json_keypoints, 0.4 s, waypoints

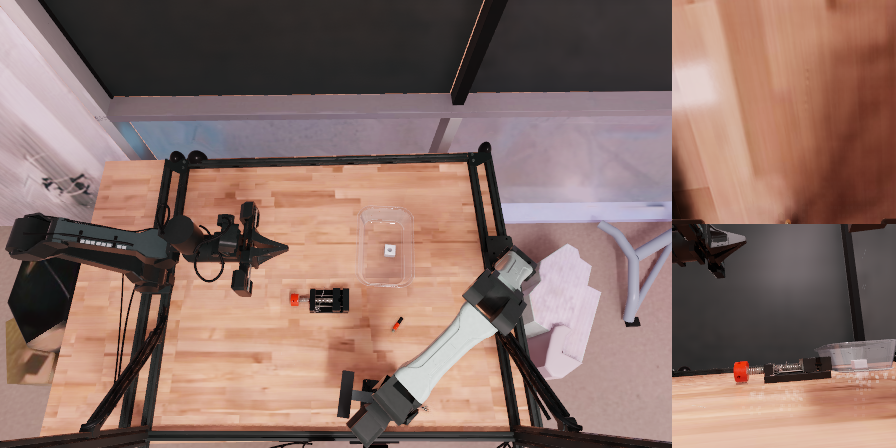R 295 312 24, 1 1 -100, -15 -99 -1, 24. Camera 441 312 1067, 0 -40 -92, -100 1 0
{"arm": {"points": [293.2, 310.6, 144.0, 298.0, 333.4, 24.3, 291.4, 289.8, 23.8]}}

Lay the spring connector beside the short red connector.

{"arm": {"points": [293.8, 311.4, 131.7, 296.4, 333.2, 11.7, 290.6, 289.1, 11.8]}}
